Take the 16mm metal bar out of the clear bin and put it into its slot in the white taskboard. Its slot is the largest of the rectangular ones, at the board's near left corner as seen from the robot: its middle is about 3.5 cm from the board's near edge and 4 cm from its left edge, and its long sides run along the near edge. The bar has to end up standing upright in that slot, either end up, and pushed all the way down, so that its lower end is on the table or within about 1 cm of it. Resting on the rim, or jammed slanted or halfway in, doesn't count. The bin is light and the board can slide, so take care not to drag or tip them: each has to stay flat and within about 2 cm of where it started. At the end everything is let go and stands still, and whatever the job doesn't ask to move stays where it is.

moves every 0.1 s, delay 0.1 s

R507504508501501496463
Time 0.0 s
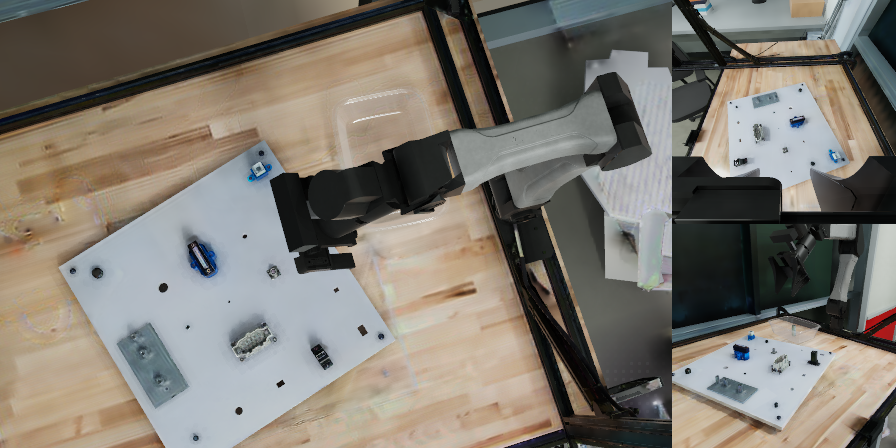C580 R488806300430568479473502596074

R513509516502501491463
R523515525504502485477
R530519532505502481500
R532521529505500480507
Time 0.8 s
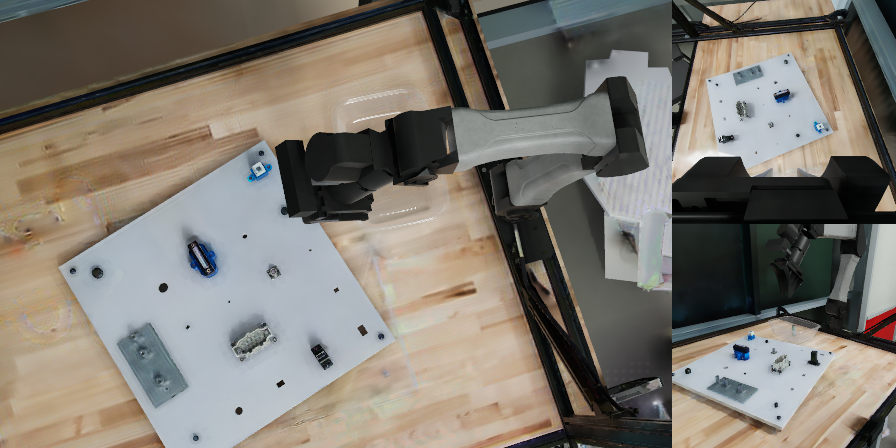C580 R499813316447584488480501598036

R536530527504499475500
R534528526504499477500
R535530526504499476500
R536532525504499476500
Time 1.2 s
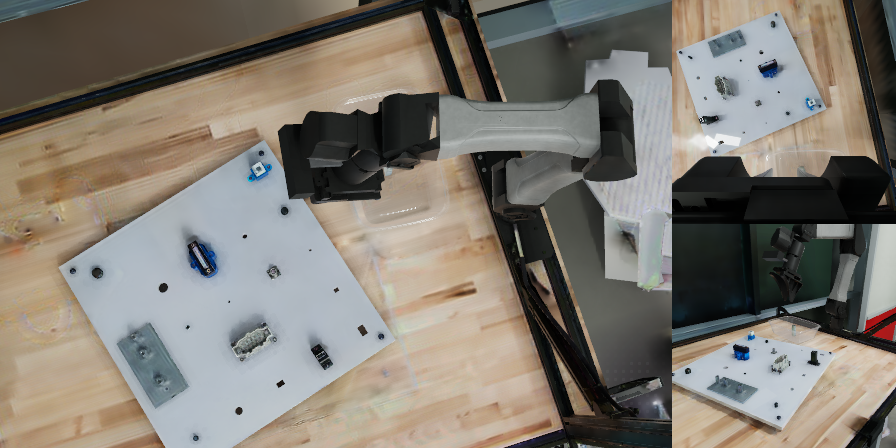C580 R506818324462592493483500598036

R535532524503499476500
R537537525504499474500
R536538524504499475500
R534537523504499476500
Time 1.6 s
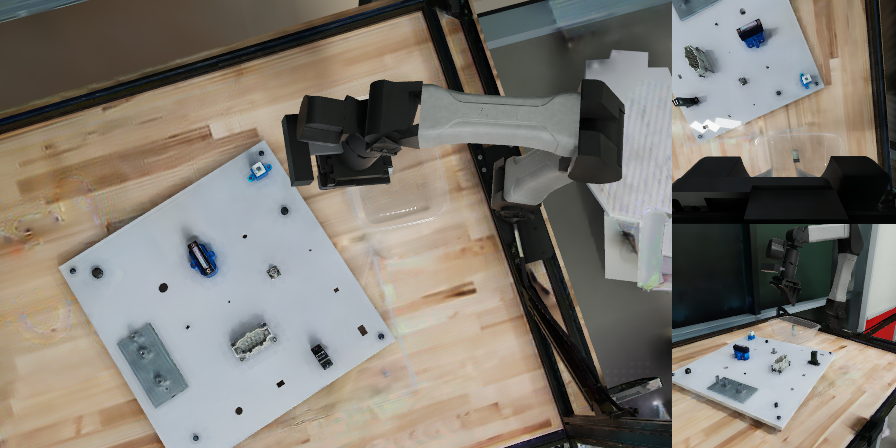C580 R513826331480598496484501599036

R529534519504499480500
R522530514503499485500
R518527510502499489500
R513524509502499492500
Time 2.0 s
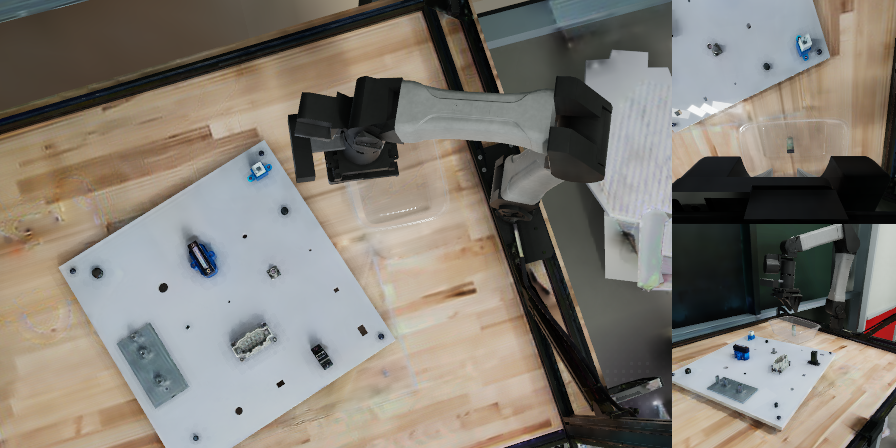C580 R519834335494600498485501599036

R510521508502499493500
R508519507502499494500
R508518506501499494500
R509518506501500494500
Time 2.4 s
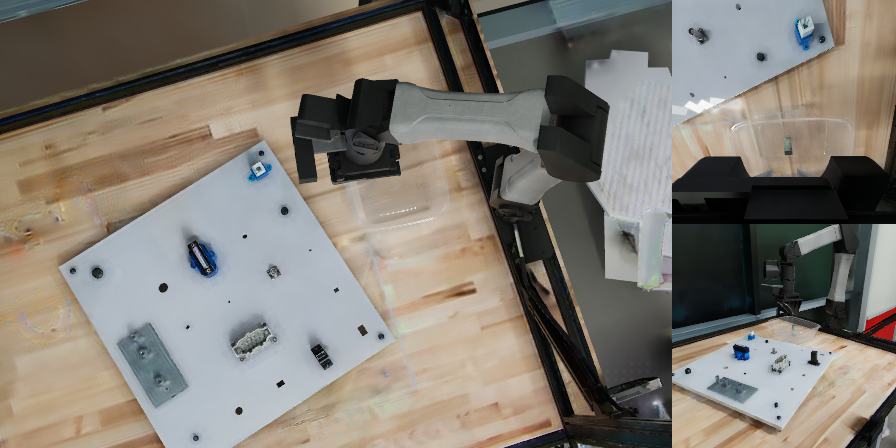C580 R520838337496600499485500599036

R510517506501500493500
R510516506501500493500
R510514504501499494500
R510511504501499494500
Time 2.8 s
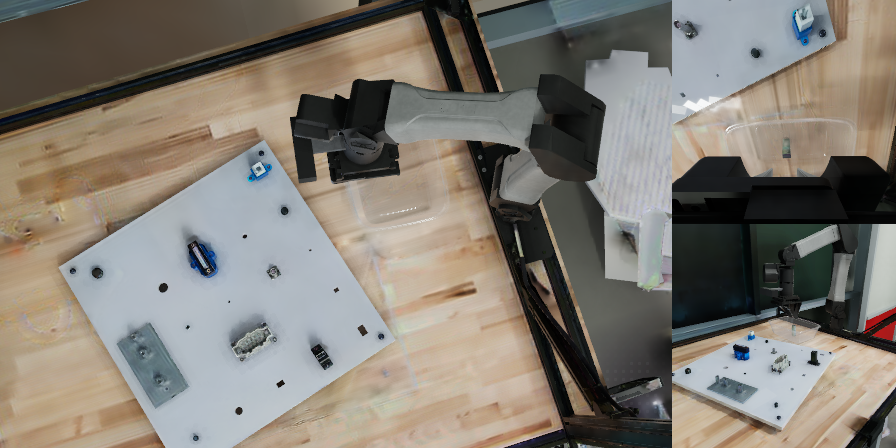C580 R520840338497600500485500599036

R510510503500499495500
R509508503500499495500
R509508502500500495500
R510508502500500495500
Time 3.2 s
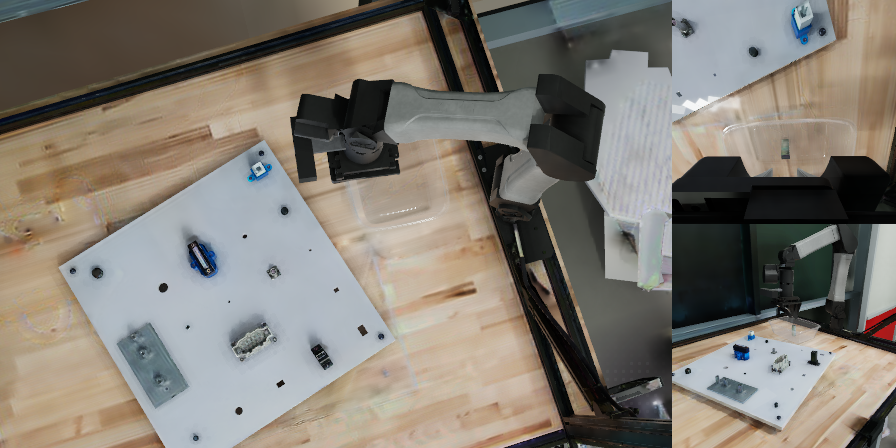C580 R520841338497600500485500599036

R509507501500500495500
R506505501500500496500
R503502501
hold
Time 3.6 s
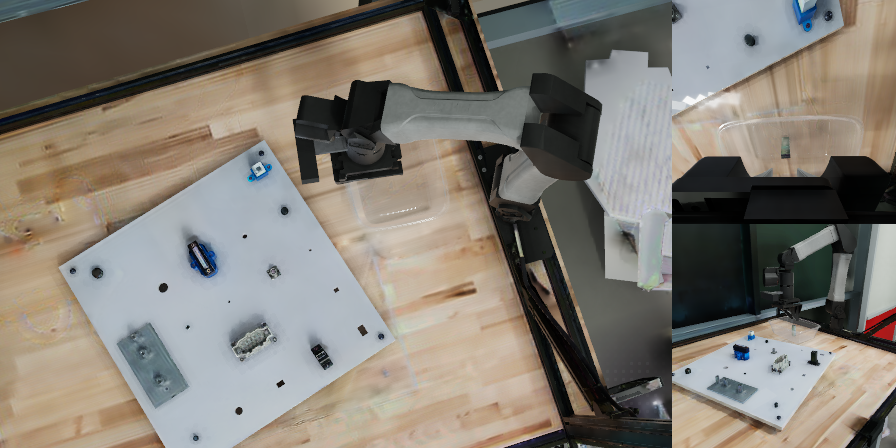C580 R522843338501600500485501599036

hold
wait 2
R501505500500497500500
R500511500500495500500
R498517500500494500500
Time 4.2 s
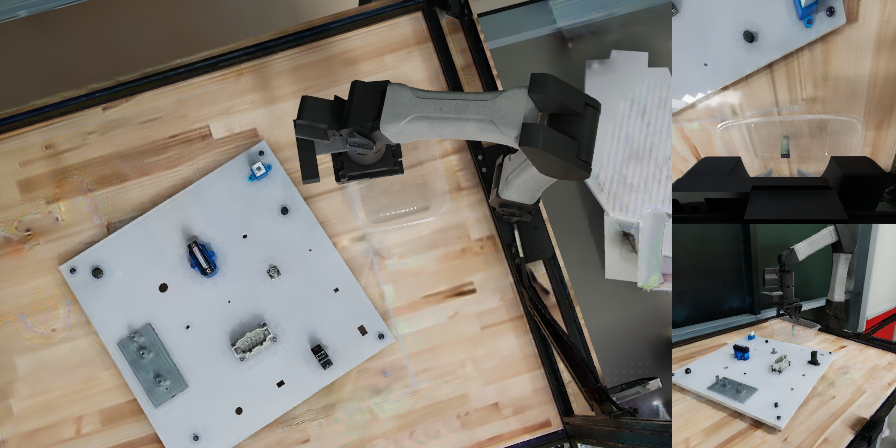C580 R523844339502600500484501599036

R495517501500494501500
R492516501501494503500
R491510501501496504500
R491508501501497504500
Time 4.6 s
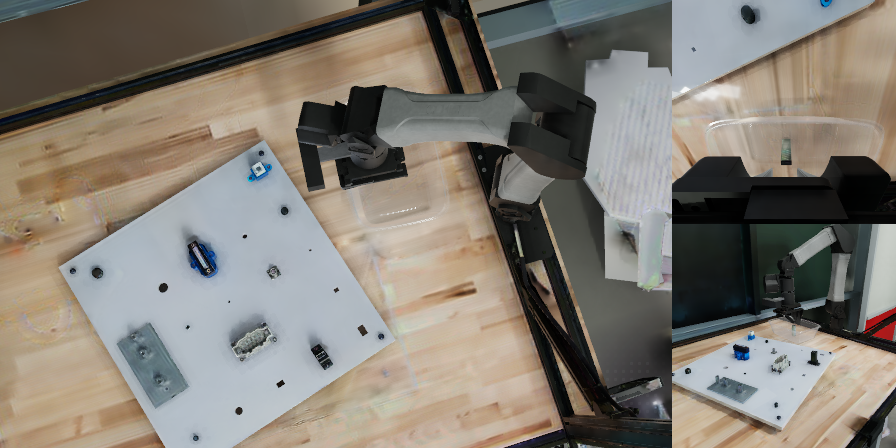C580 R524849339505600499479502598036

R491508501501498503500
R493510500
R494511499
R494510499
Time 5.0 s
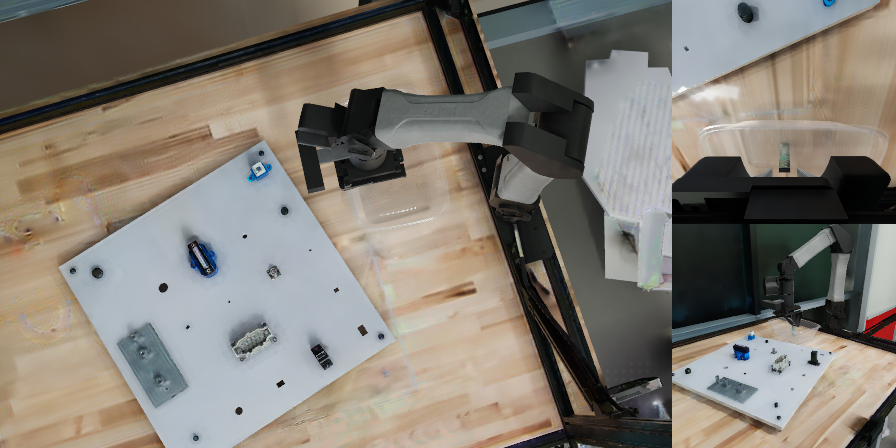C580 R524851339504600500478501598036

R493507500
R493504500500499503500
R494502499
R494502499
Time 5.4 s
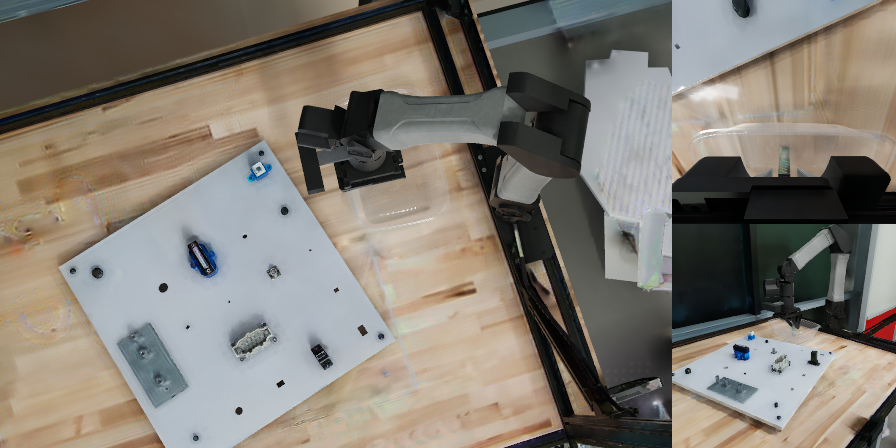C580 R523853339504600500478501598036

R495501498
R495501499
R496501499
R497500499
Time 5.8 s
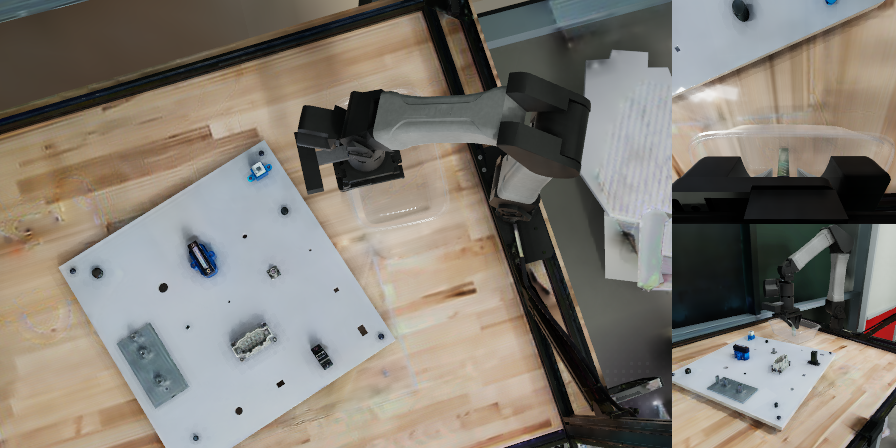C580 R523853339503600500478500598036

R499500499
hold
hold
R500500498500500500464
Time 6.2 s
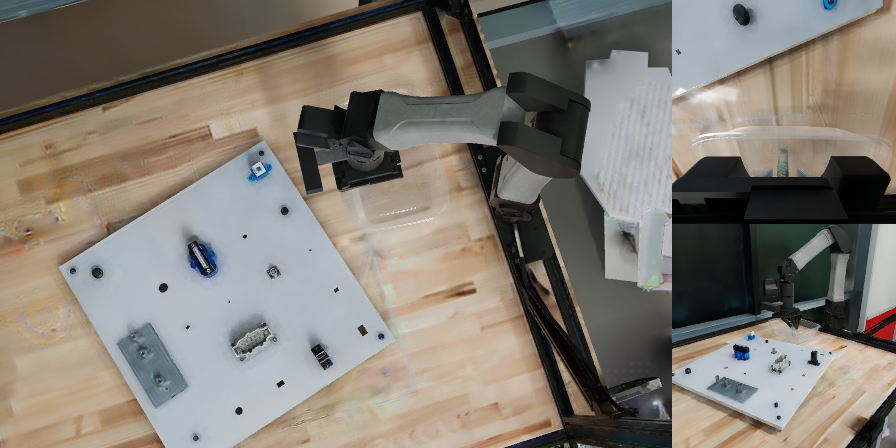C580 R522853340502600500478500597036

R500500499500500500464
R500500499500501500478
R500500500500501500487
R500500500500501500487
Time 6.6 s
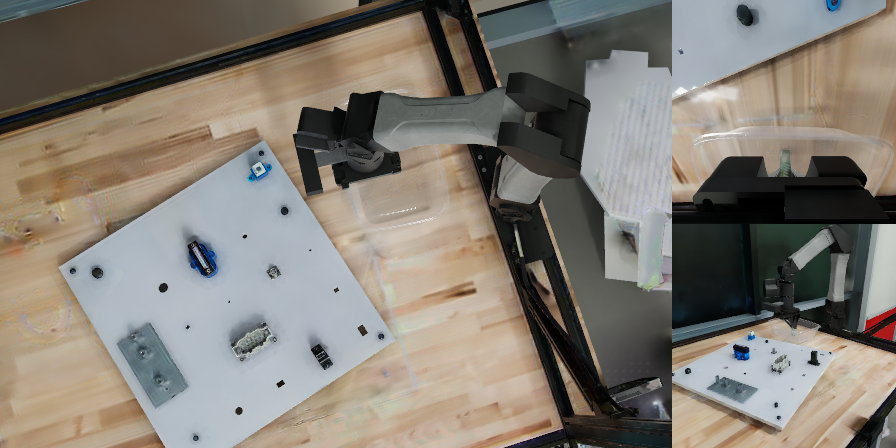C580 R522853339502600500477500597014

R500500500500501500487
R500488500
R500477499
R499458491
R495442484
R493441469501497506490
R496449457501495509490
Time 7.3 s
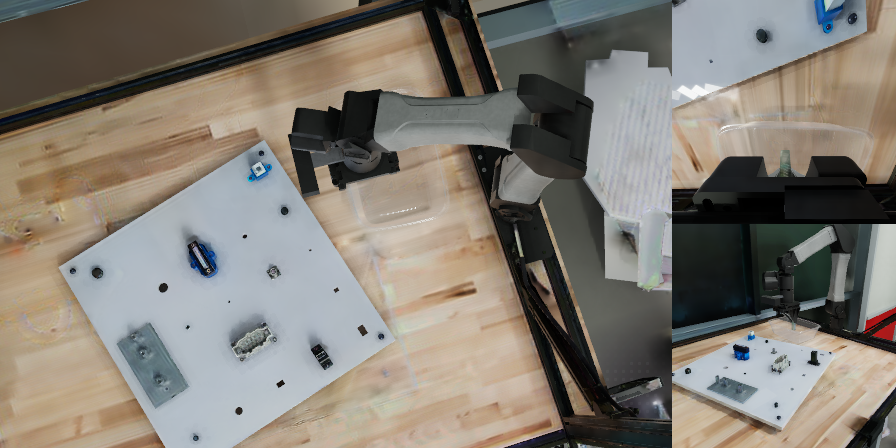C580 R519841335499600501474499597014

R503467451501494508490
R503480454502496507490
R499487461502499507490
R494492463502500509490
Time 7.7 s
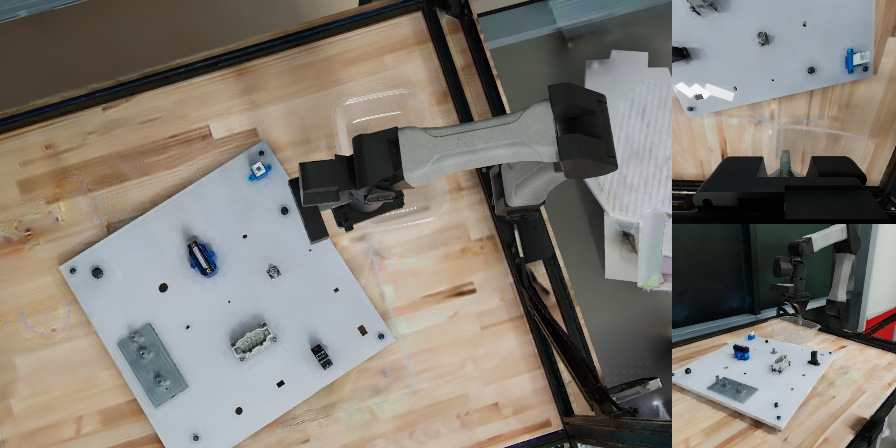C580 R520834318493600501462497593014

R490494463502499511490
R487496463502499512490
R485499462501499513490
R484502461501499513490
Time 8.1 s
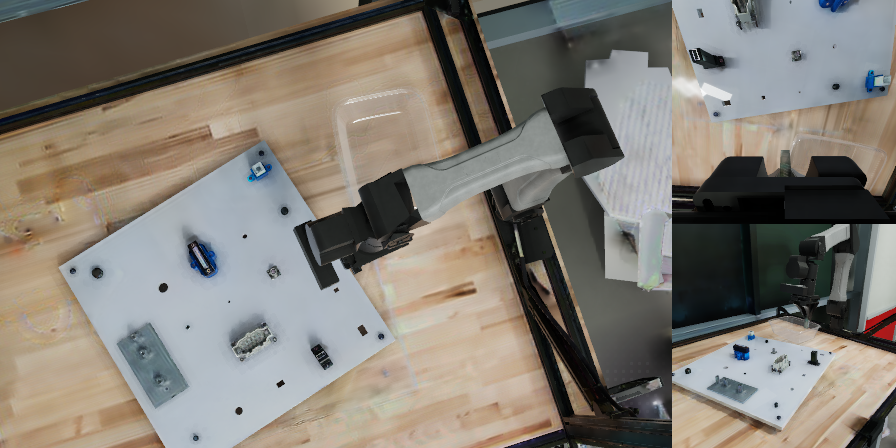C580 R519835307487599501457493590014

R484504462502498512490
R484507461502498512490
R484507462501498512490
R483506463501499512490
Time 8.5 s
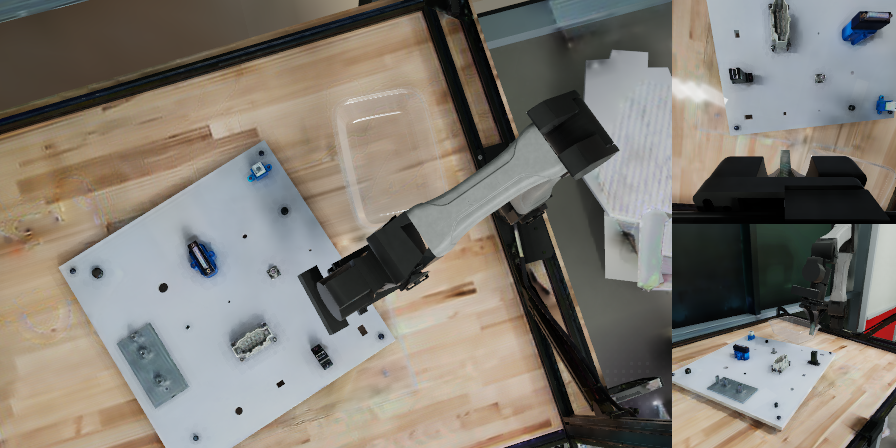C580 R517838293477597502450487586014

R485503474500500510490
R485501478500501509490
R485499480499502509490
R486499480499502508490
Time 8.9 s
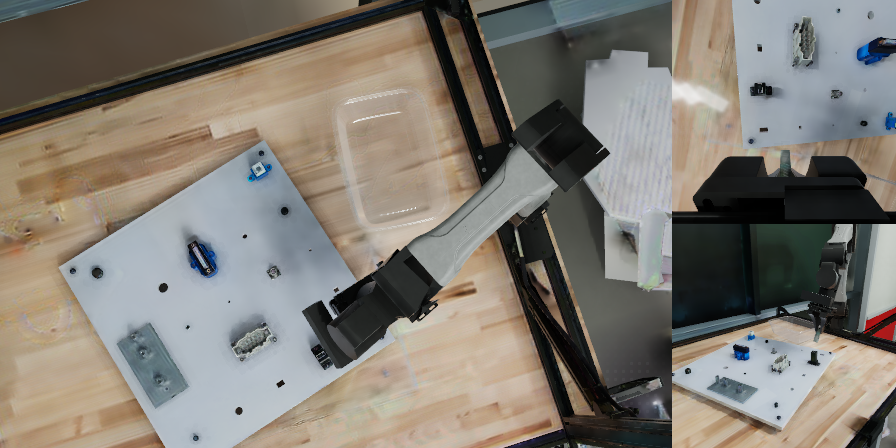C580 R515841286472596503448483584014

R487498479499501507490
R487496481498501506490
R487495484498501506490
R488495486499501506490
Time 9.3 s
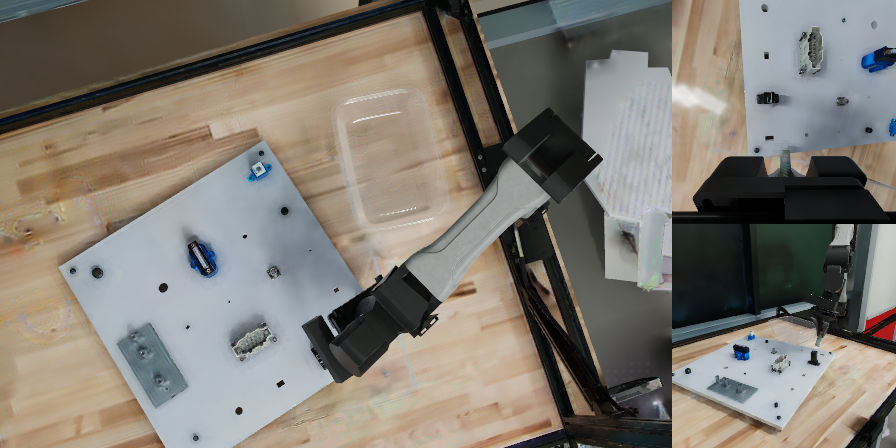C580 R515843282470595503448481583014

R489495486499501506490
R489495485499501505490
R489495487499501505490
R489494490498501505490
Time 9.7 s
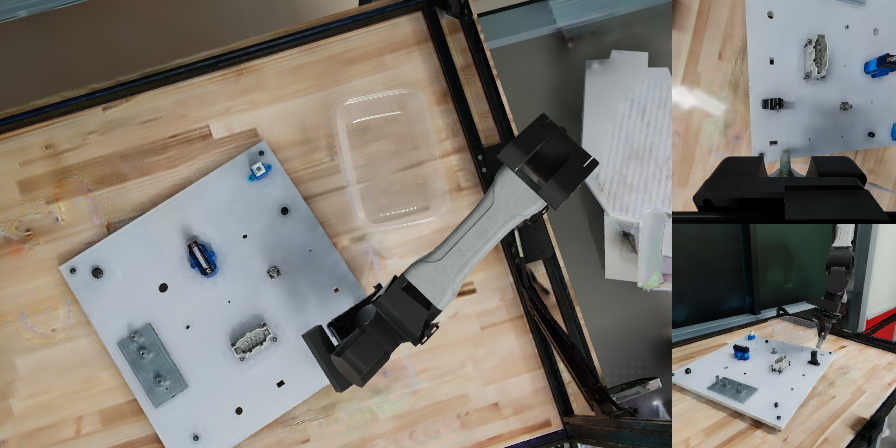C580 R514844279468595503447480583014

R491493493498501505490
R492493494499502504490
R492493495499502504490
R493493495499502503490
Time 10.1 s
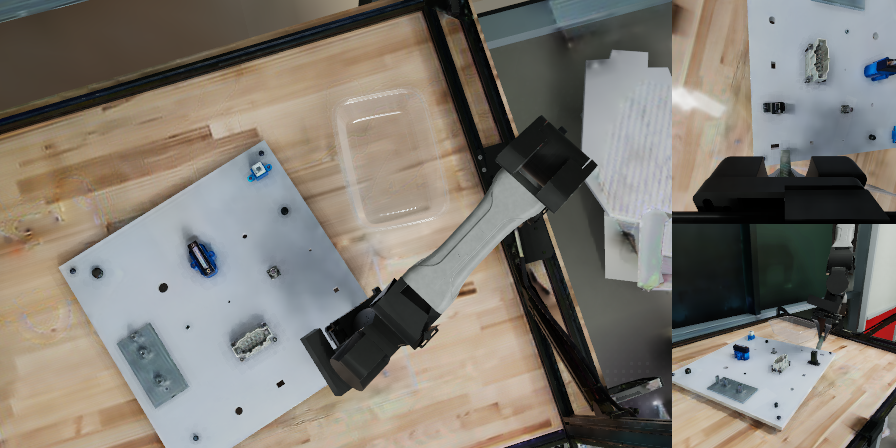C580 R513844278467594502448480583014

R494494496499501503490
R496497498
hold
hold
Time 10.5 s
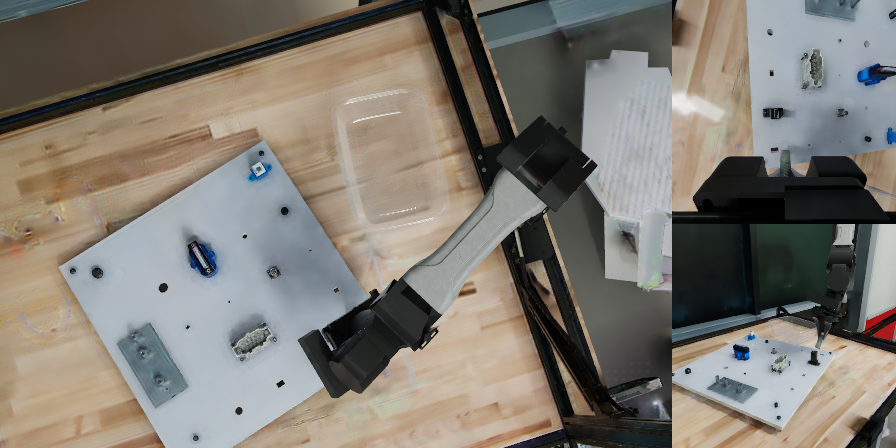C580 R511842277465593502449479584014

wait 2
R503504496501498499490
R505507493501497498490
R507508491502496498490
R504507493501497498490
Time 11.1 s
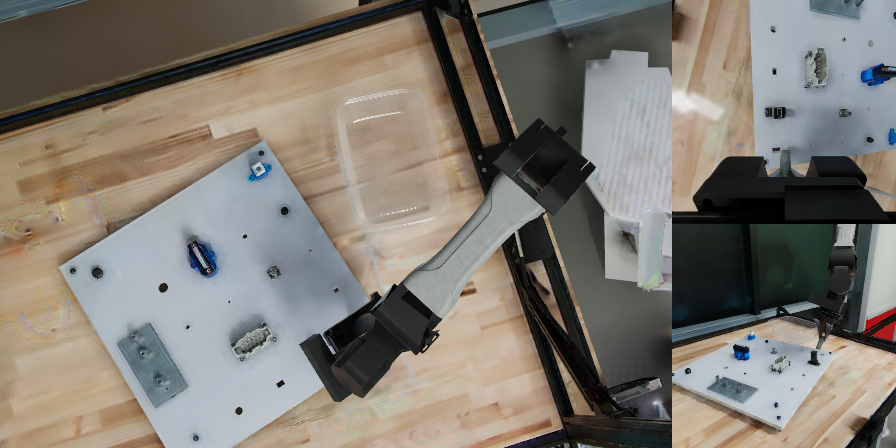C580 R513844276466594503447478582014

R501506496
R499506498500500499490
R499506498501500499490
R499508499
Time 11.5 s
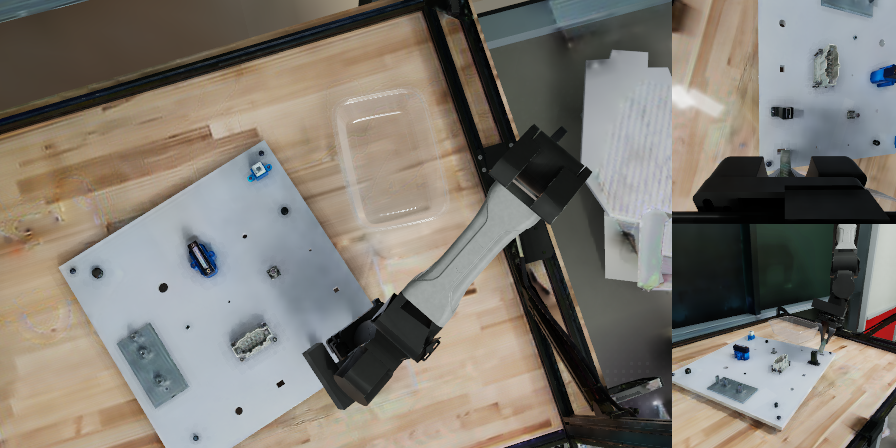C580 R513846275467594503446478581014

R499509499502500498490
R499505499
R499504500
R499504500
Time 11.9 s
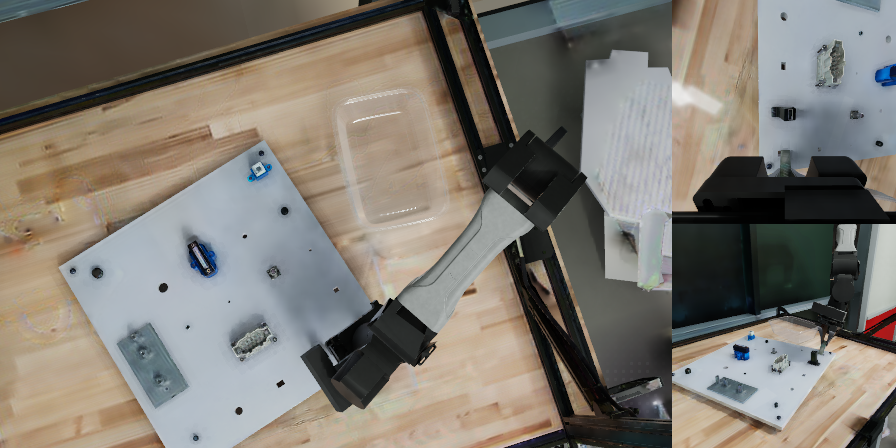C580 R513847275468595505445477581014

R499504500
R499504500
R499504500
R499504500
R500504499
R500504499
R500504499
R500503500
R500503499
R500504499
R500504499
R499504500
R503504498500499499490
R506504496501497499490
R509504495501496498490
R512504494501496498490
R513504495500496496490
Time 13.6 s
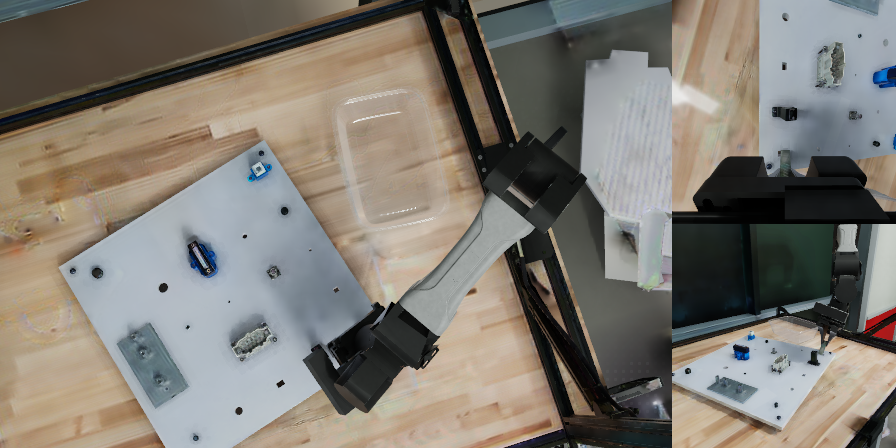C580 R513847274466594507444474579014

R515504495500496495490
R515504496499496494490
R514504497499497494490
R514504497499497494490
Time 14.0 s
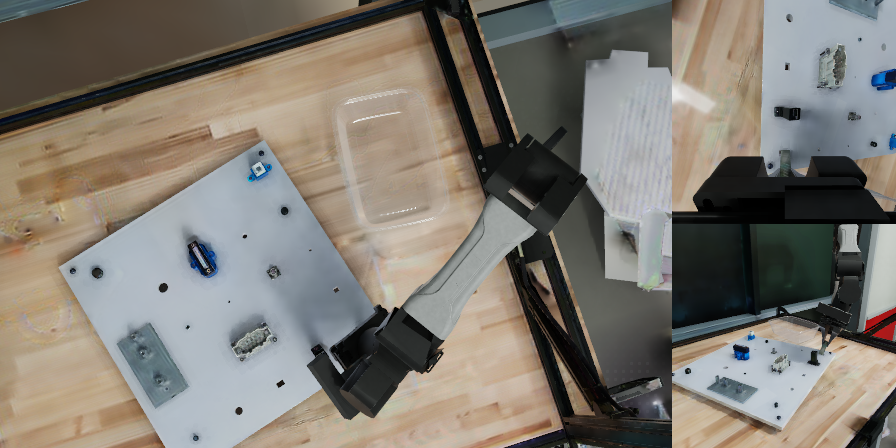C580 R514847274465593508443472578014

R513504497499498494490
R513505497499498494490
R513505498499498494490
R512506498499498494490
R510506499499499494490
R509506500494504495490
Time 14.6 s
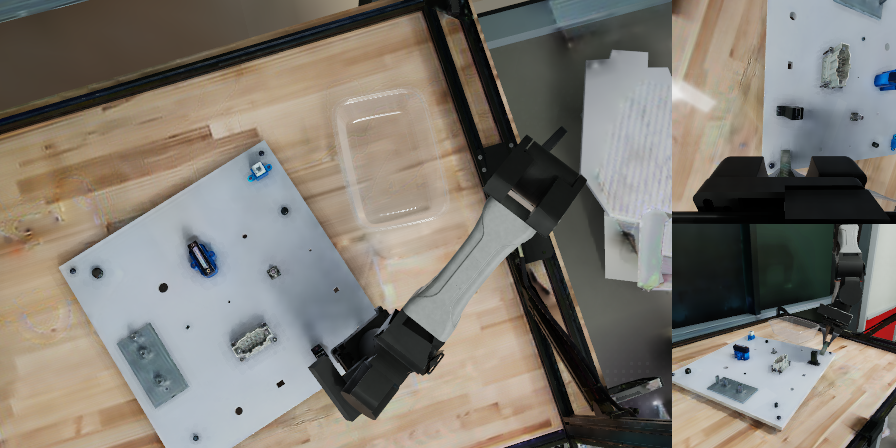C580 R514848274466594508443472577014

R508506502490508496490
R507506502490508491490
R507506500492506485490
R505506499495504481490
R504506499497502480490
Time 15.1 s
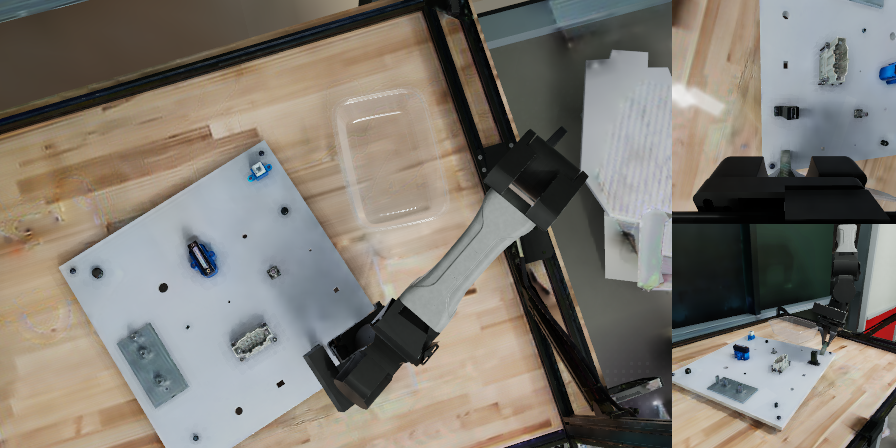C580 R514848274470595504446480582014

R504506499498500480490
R503506499498499481490
R502507500498499482490
R501507500498499484490
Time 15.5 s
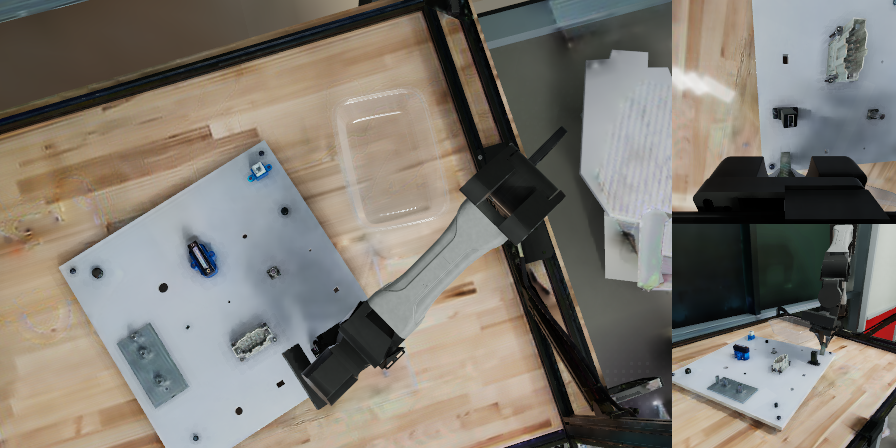C580 R513849274487599504446490583014

R501507500498499487490
R499504501498499491490
R499496502498499495490
R498494502498499497490
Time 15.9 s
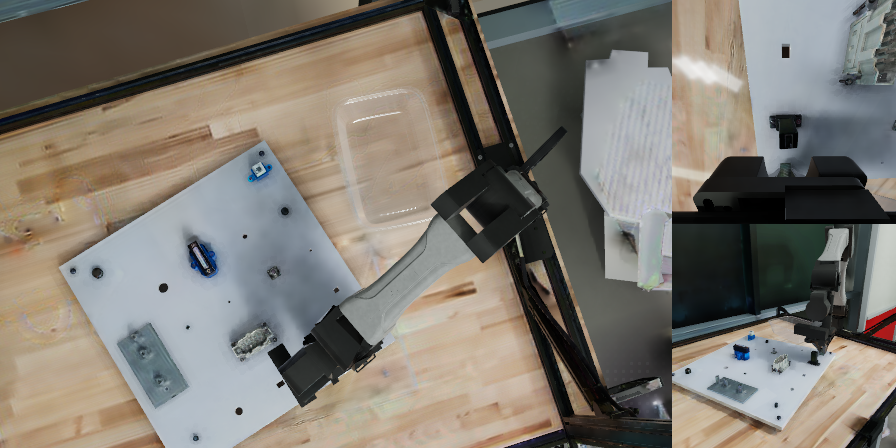C580 R512854274500600502445498584013

R497495502
R497497502499499500490
R497499502
R497499502
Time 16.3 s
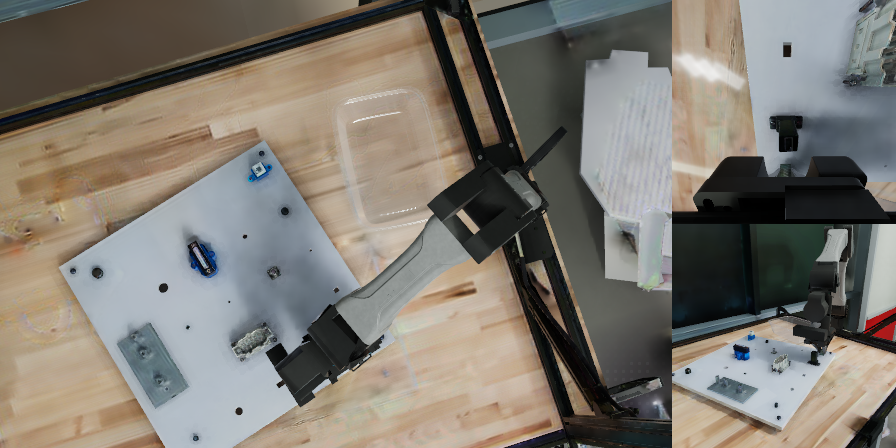C580 R512854274502600502445499583013

R497498502
R497498502
R497498502
R497498502
R497499502
R498499502
R499499501
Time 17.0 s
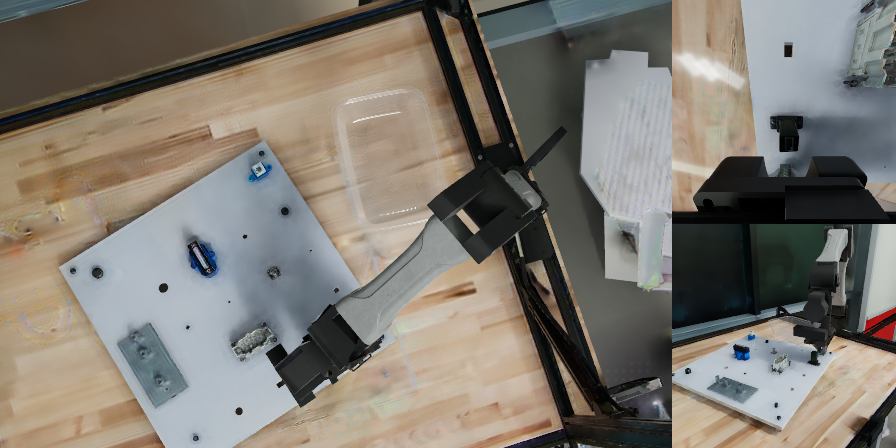C580 R512854274502600502444500583013

R499499501
R499499501
hold
hold
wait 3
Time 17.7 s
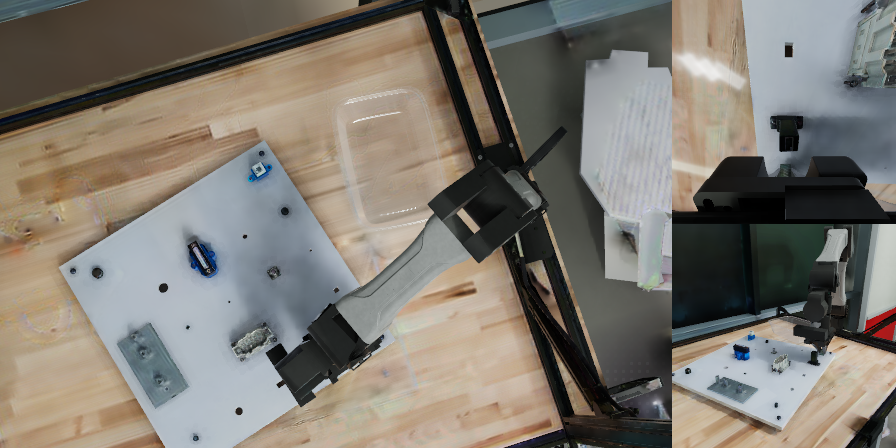C580 R512854274501600501444500583013

hold
hold
R499499500501500501519
R499499500501500501519
R499499501501501501518
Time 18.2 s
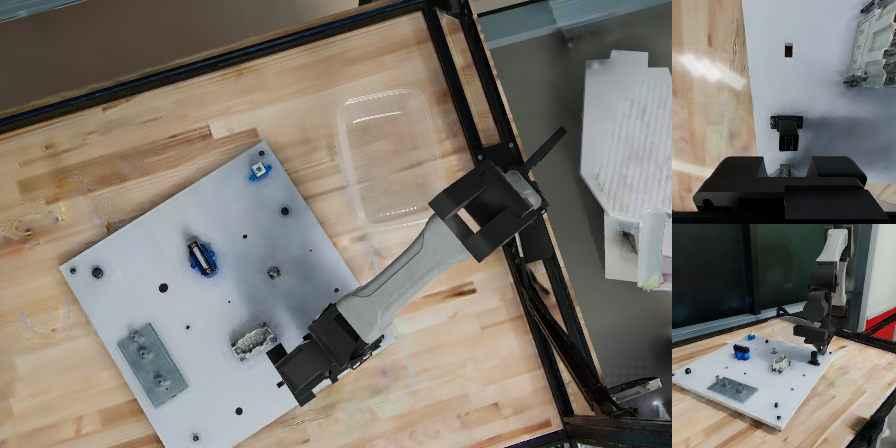C580 R512854274501600501444500583033

R500498501
R501498502
R501498502
R501490502
R501483502
